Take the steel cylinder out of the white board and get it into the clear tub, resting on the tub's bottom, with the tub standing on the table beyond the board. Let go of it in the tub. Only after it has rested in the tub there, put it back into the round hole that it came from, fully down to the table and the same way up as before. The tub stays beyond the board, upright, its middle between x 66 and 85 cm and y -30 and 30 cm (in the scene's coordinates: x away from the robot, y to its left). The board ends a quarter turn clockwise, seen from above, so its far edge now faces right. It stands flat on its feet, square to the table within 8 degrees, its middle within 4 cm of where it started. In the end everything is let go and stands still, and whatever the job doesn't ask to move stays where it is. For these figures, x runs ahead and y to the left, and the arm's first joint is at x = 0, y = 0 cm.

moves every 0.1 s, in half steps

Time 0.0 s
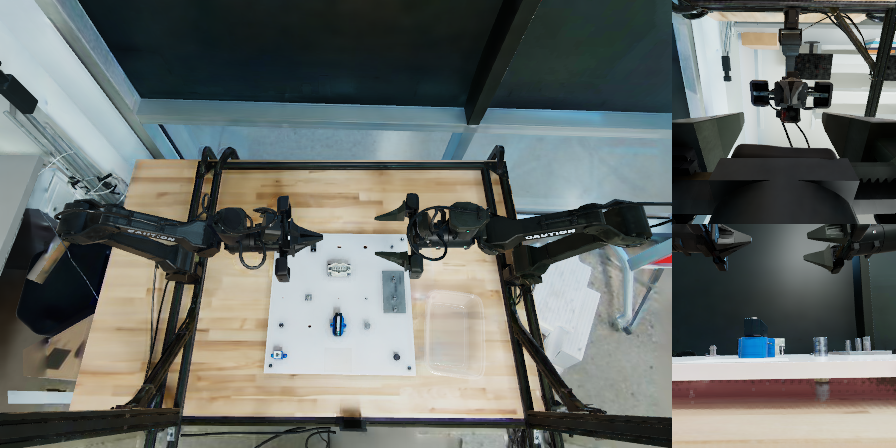C565 R521697335401510503497501400080

R496510500499500492500
R492520497499500486500
R488534499499500474495
R486544497500500466495
R484546496500500464493
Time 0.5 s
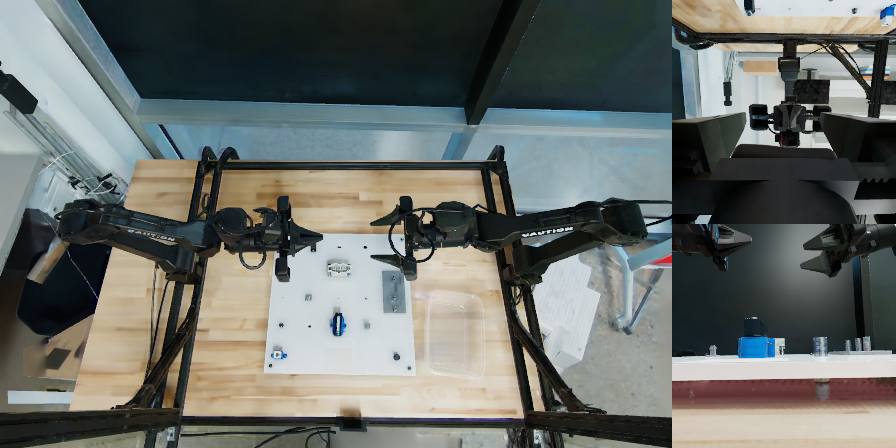C565 R518704334404529502498501400075

R484546496500500464500
R484544496498500464494
R486546497498500464500
R484546496498500464494
R486546497500500464500
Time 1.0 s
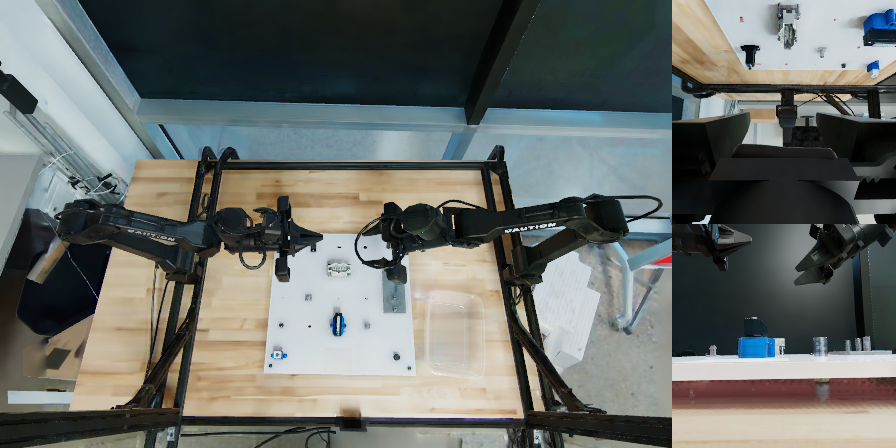C565 R515715333418557502498501400067

R484546496500500464494
R484546496500500464500
R482550496498500464494
R482552496498500462500
R476558498499500468494
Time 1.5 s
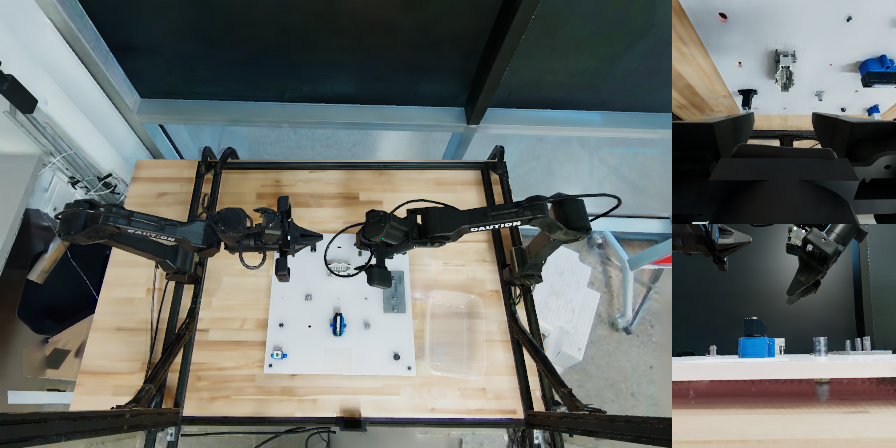C565 R510728332440580501499500400059

R474556499500502476500
R476550498500502482500
R488526499499500490500
R490520501
R486522501
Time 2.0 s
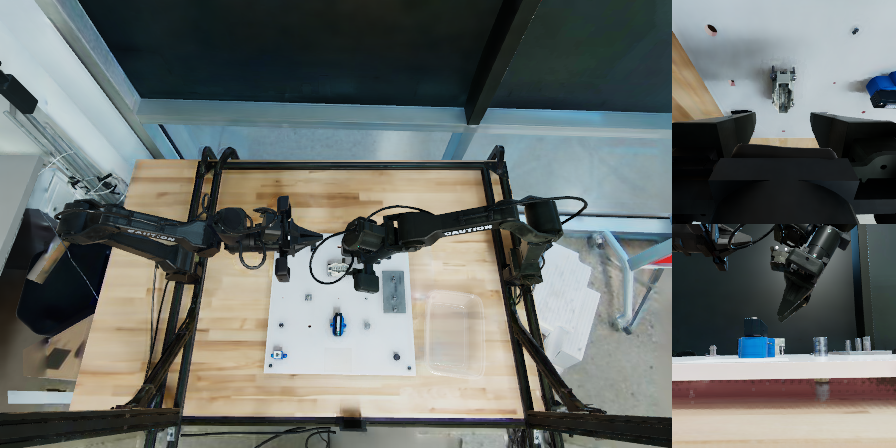C565 R506737332449586501498500400056

R484524500
R488520501
R492516501
R494514499
R494512499
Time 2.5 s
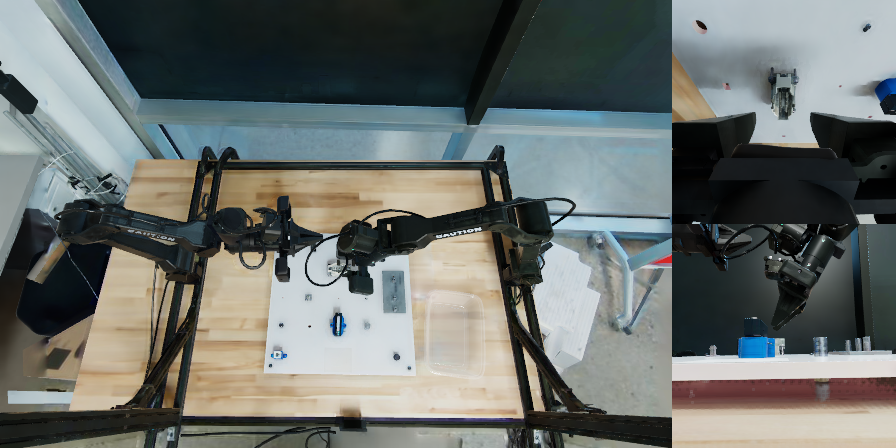C565 R504741332449586501498500400056

R494510499
R494512501
R494510501
R496506500
hold
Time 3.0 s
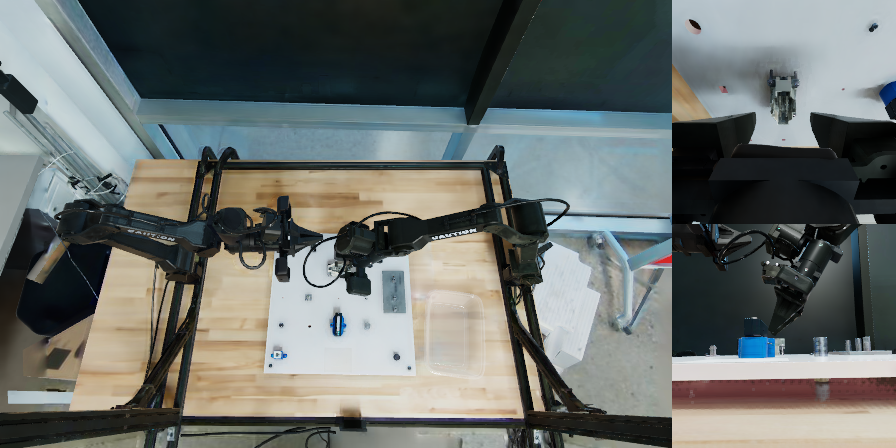C565 R502743332449586501498500400056

hold
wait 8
R496516500
R494528499
R494524501
R496520502
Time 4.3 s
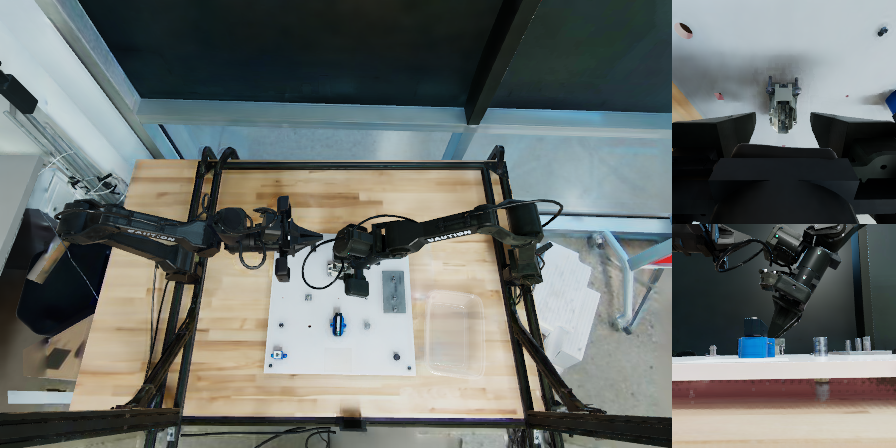C565 R501747332449586501498500400056

R496518502
R496516500
R496514500
R498514502
R500510502
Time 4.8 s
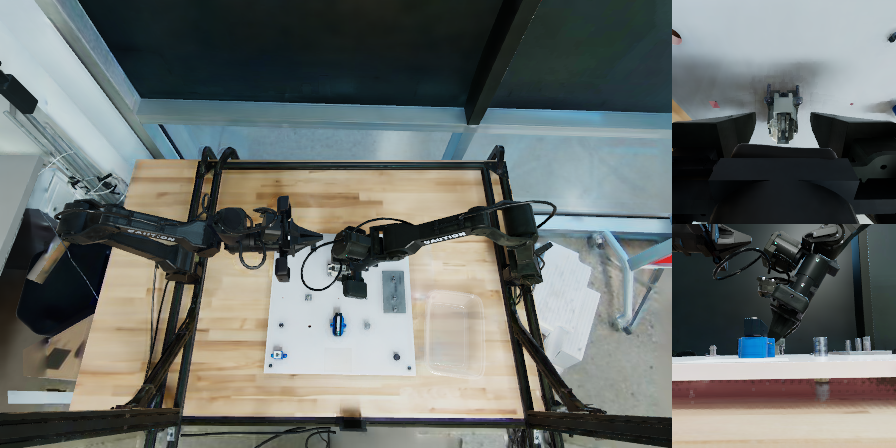C565 R501751332449586501498500400056

R500508500
R500504500500500498460
R500502500500500498460
R500498500500500500460
R500500500500500500471
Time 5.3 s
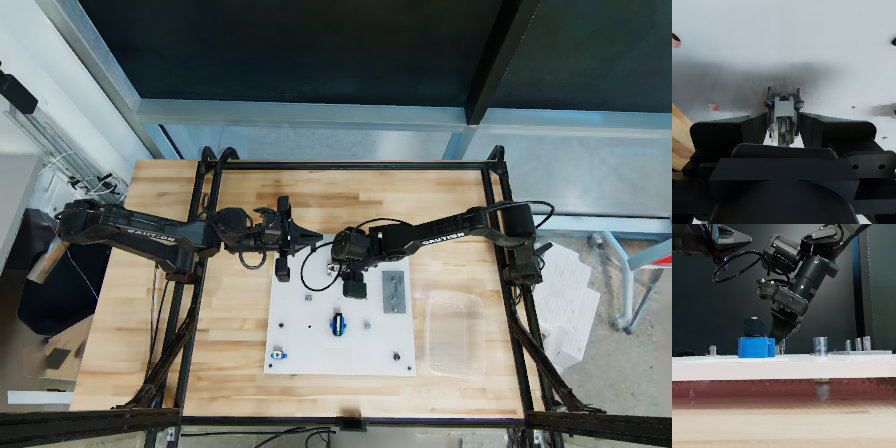C565 R501752332450587501498500400030

R500502500500500500471
R500500502500500500471
R500496500
R500490500
R500490500
R498494500
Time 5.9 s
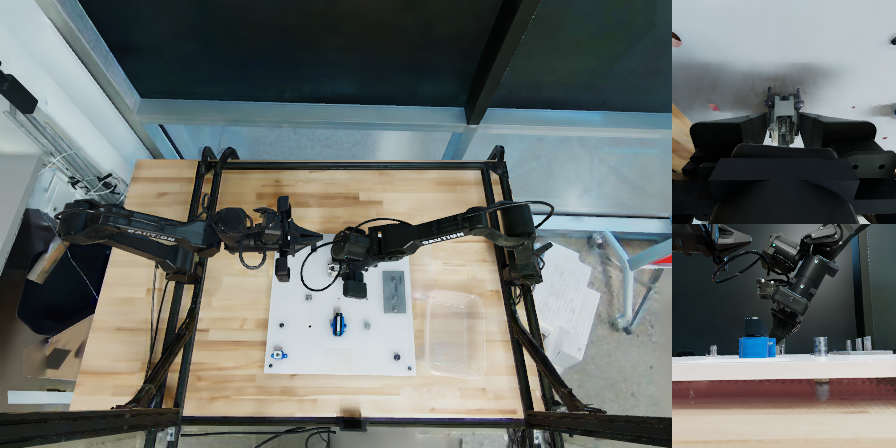C565 R501752332451587501498500400030

R498492500
R498494500
R498494500
R498494500
R498494500
R498494500
R498492500
R498494500
R503494486
R507492475
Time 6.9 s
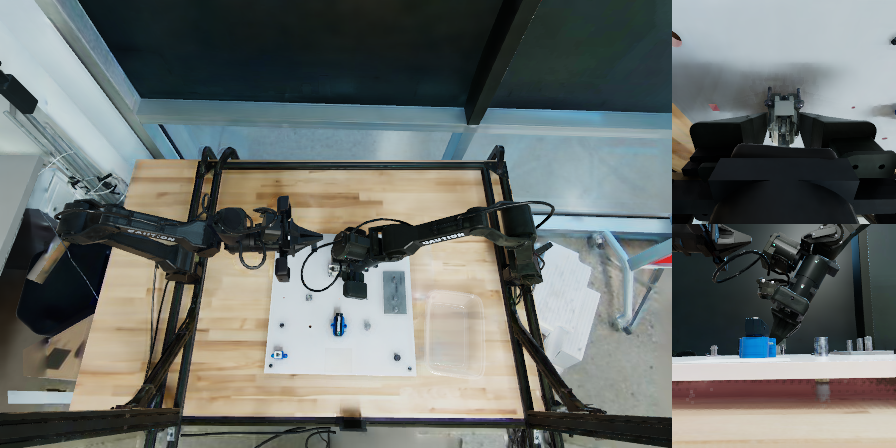C565 R502752332451587502497501400030

R509494471
R504494480
R504492484
R502492482
R504494480
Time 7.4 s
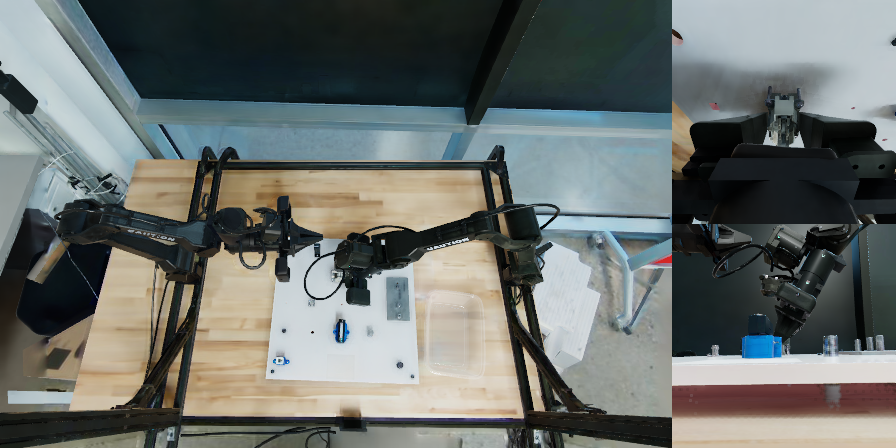C565 R503752328452587503497502400030

R502492482
R502492484
R502492484
R502492484
R499492490
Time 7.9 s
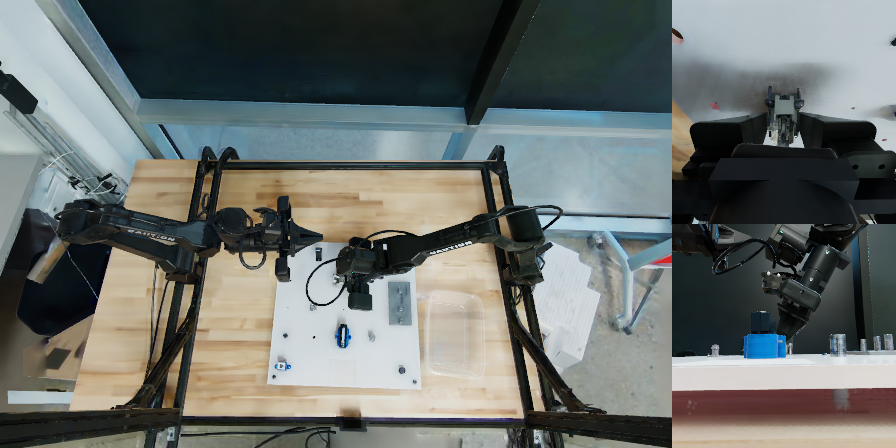C565 R504752325452588503497502400030

R499492494
R498492496
R498492496
R496492496
R496492496
R496492496
R498492496
R496490496
R496492496
R496492496498500504521
R496492496498500504521
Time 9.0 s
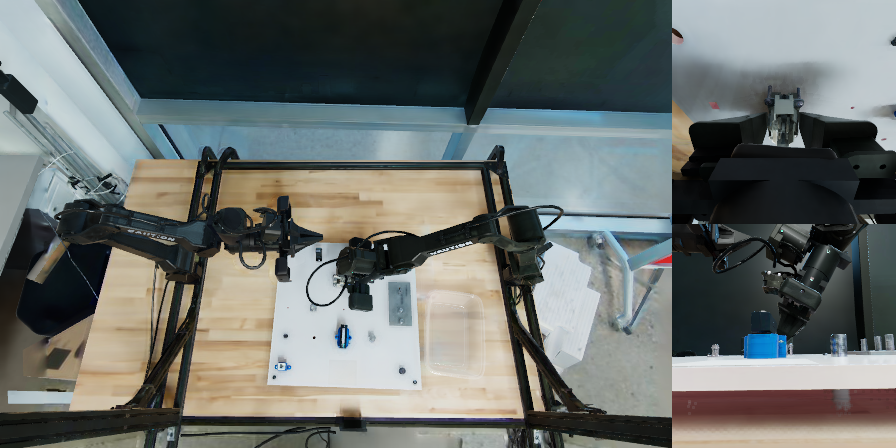C565 R504751324450587502498501400039

R498492496500498502518
hold
hold
hold
hold
R504476498
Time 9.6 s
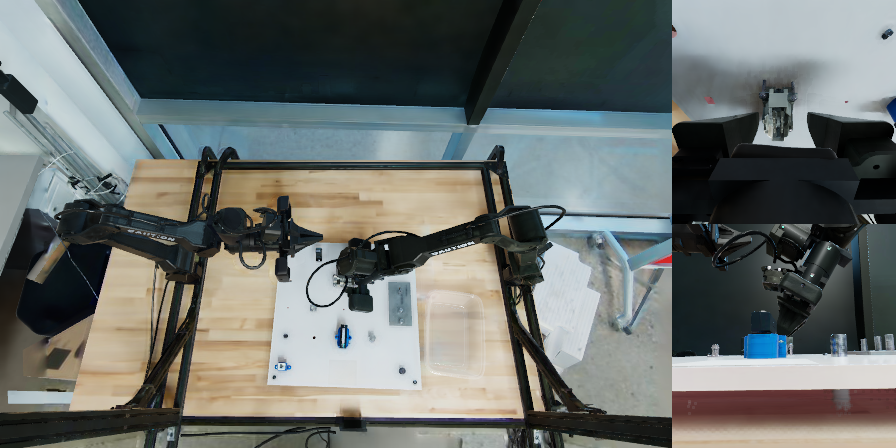C565 R504750323450587501499500400049

R510456499
R533428495500494502500
R553416491500488504500
R566444485502478504500
R571480479503472506500
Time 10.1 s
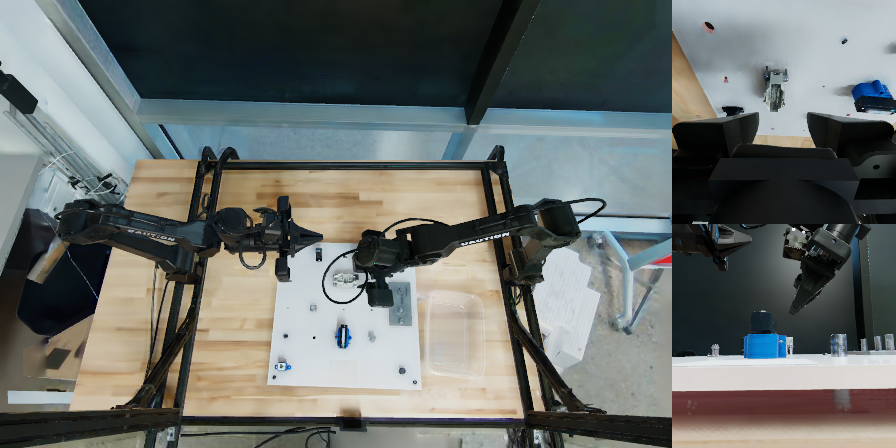C565 R515735321448585496509501400049

R560500482504474504500
R558500482504474504500
R564498481503470506500
R556502484502476504500
R556500482502474504500
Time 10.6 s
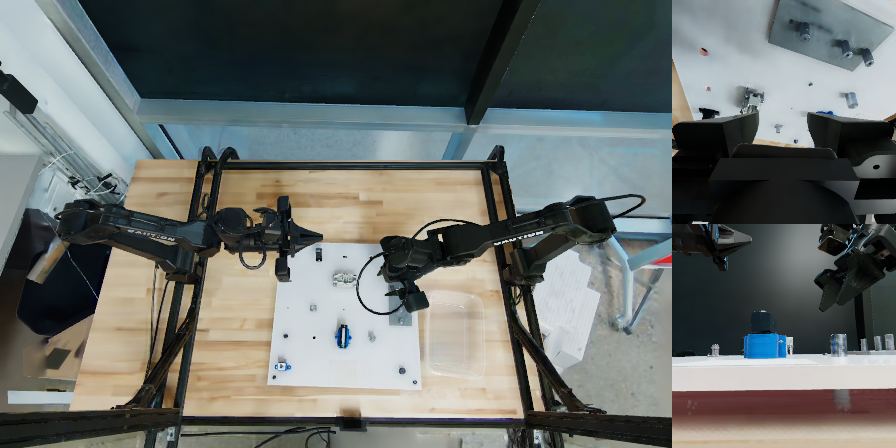C565 R529734317446583486532504405049

R564498481501470506500
R552500485502476504500
R552500483504476504500
R563500478503472506500
R554502483502476504500
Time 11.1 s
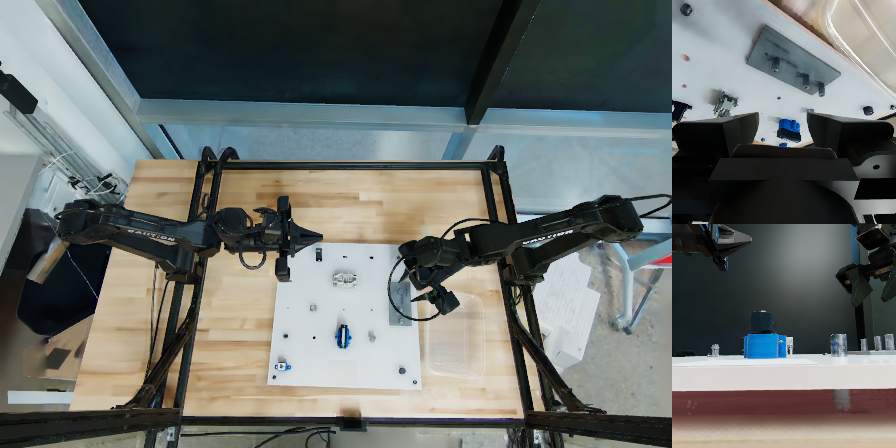C565 R544734312447581474553508415049

R552500483502474504500
R562498482504470504500
R554502485504476504500
R552502483502476504500
R562500480501472506500
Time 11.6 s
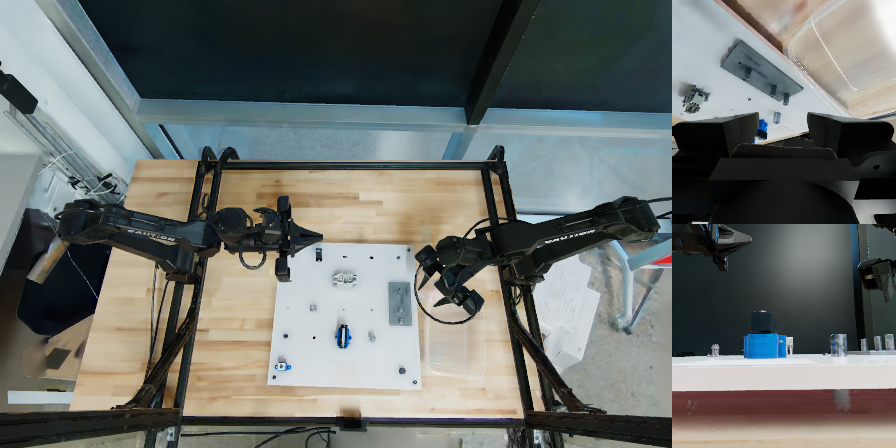C565 R557733308450579464569511429049

R552500483502474504500
R552500483504474504500
R562500482503472506500
R554502485502476504500
R554502483502476504500
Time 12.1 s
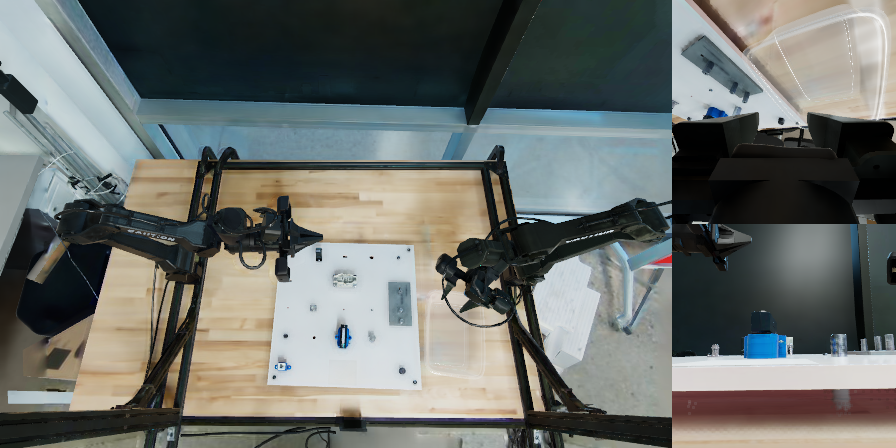C565 R571733304456578455583516447049

R562500480503472506500
R554502483502476504500
R554500483502474504500
R564500482504472504500
R556500484504476504500
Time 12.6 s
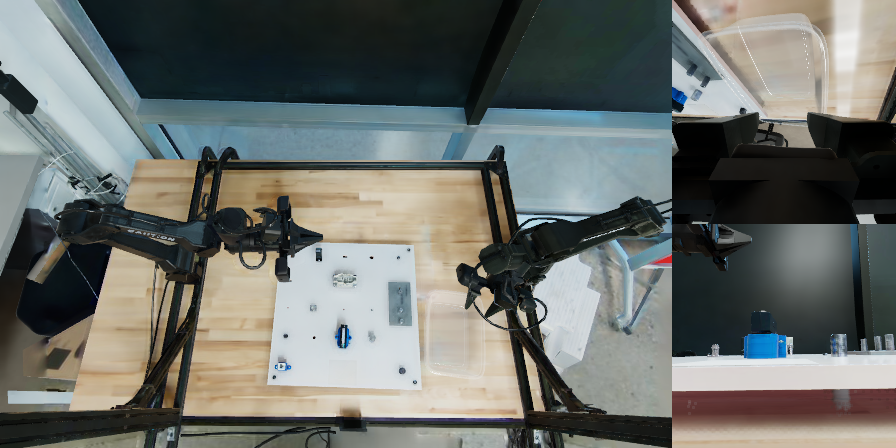C565 R586733299465577447593521468049

R554508483502476504500
R554510481502476504500
R554512481504476504500
R529506491502486502500
R509518495
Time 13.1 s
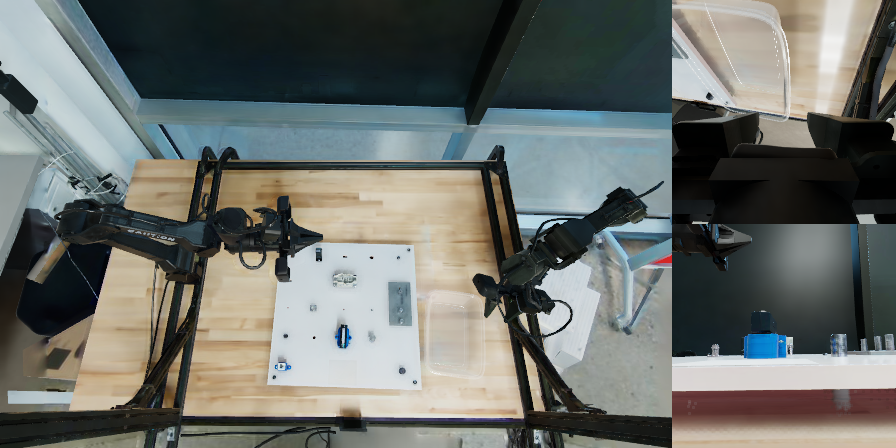C565 R596734296470576443595525484049

R498526496500498502500
R498530496500496502500
R496522496
R498518496
R498514496500498500500
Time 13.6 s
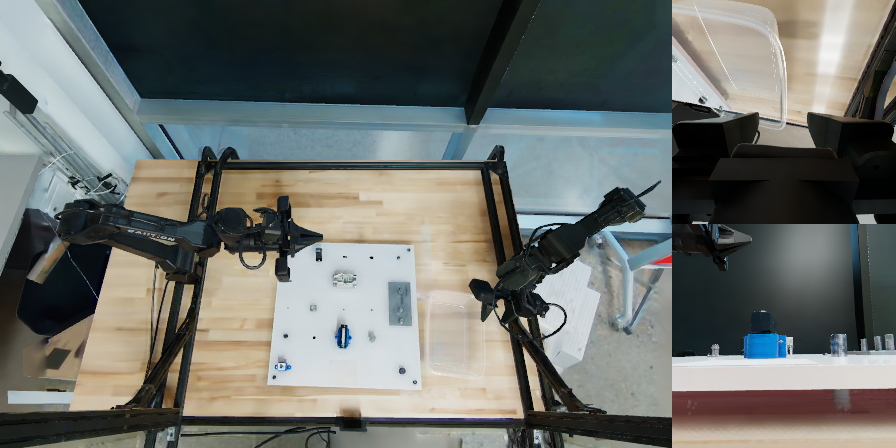C565 R595739294471576442595526486049

R498514498
R498512498
R500512498500498500500
R500512498
R500508500
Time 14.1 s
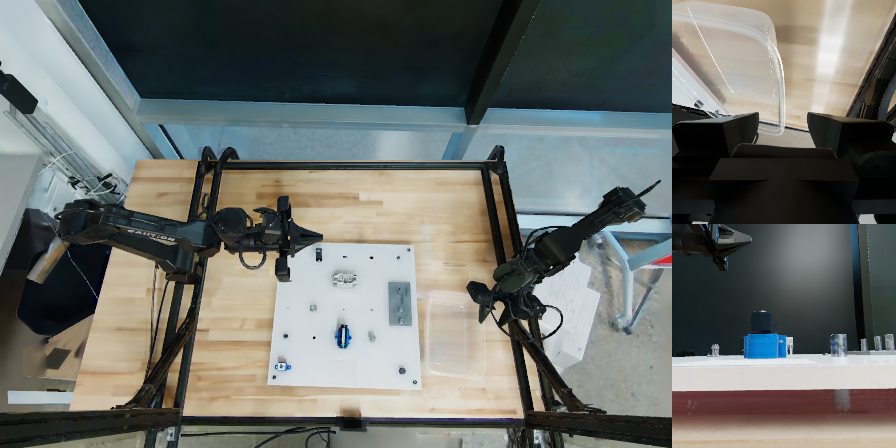C565 R595742294471576442596526487049

hold
hold
hold
hold
R492518497
R486536495
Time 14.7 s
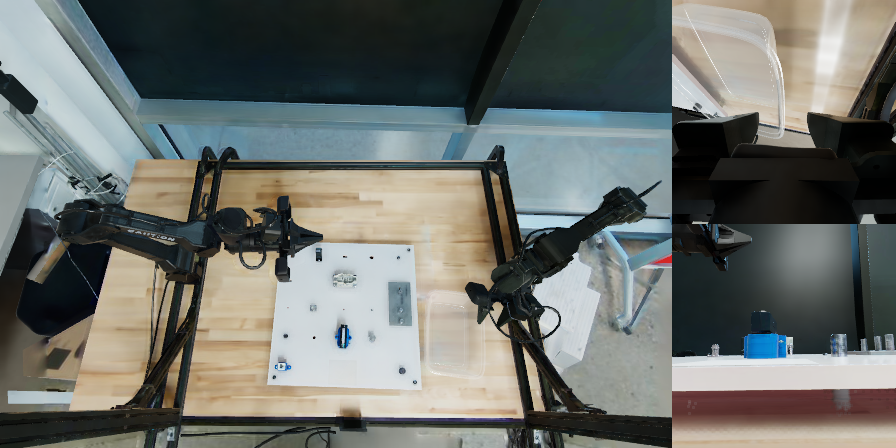C565 R595744294471576442596526487049

R484542494
R486540495
R490530497
R492520497
R496508498500500500460
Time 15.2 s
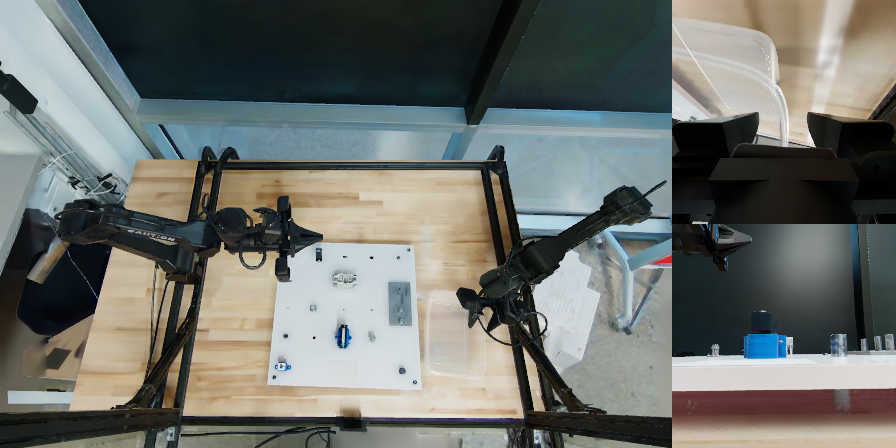C565 R592752293471576442596526486049

R500502500500500500460
R500500500500502500464
R500502500500500500483
R500502500500500500494
R502502502500500498495
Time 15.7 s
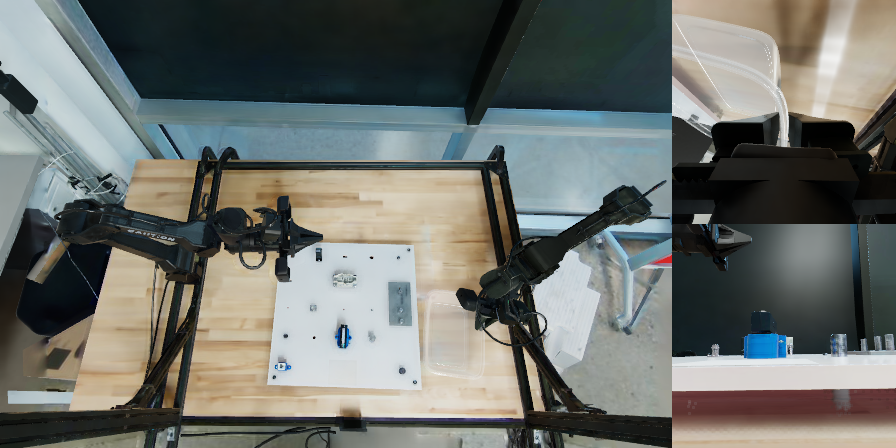C565 R591752292470575441595527487007

R502502502502500498495
R500474500501500506495
R502448500503500514495
R500432500504502519495
R496428500502502522496
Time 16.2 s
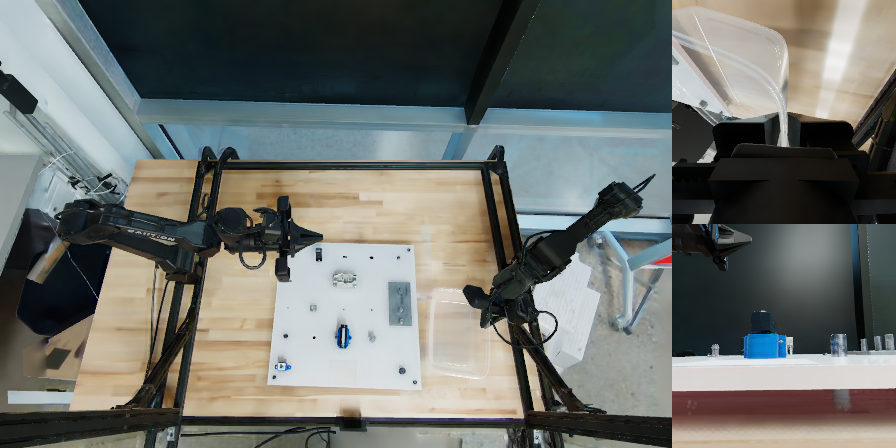C565 R592743293465575444593535488005

R498456500501500512496
R500486502
hold
hold
hold
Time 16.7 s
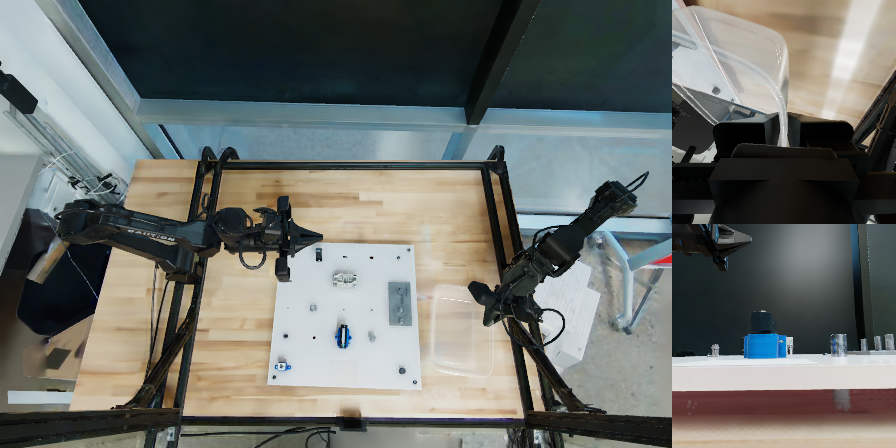C565 R591739293461573443591539487005

hold
R489482511500508500496
R477462524500516500496
R459442546500526502496
R447434563500534500496
R447452567500534500496
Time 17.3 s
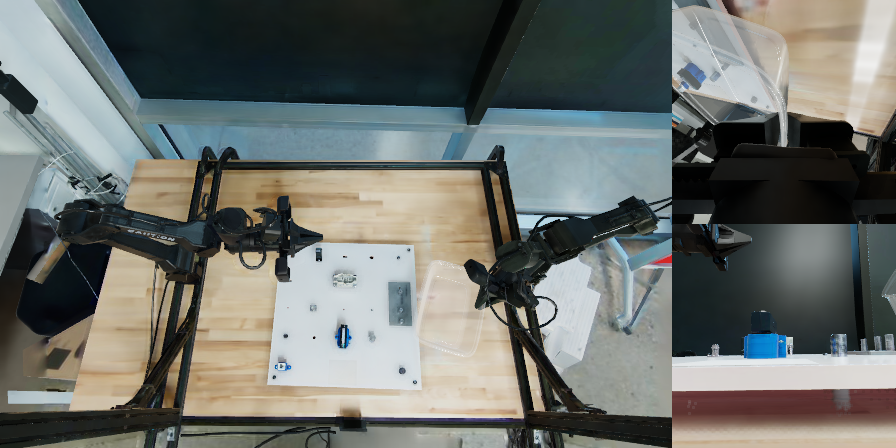C565 R583728303450573453587539469005

R451474561500532500496
R456488554500526500496
R456492554500526500496
R454496556500528500496
R456498556500528500496
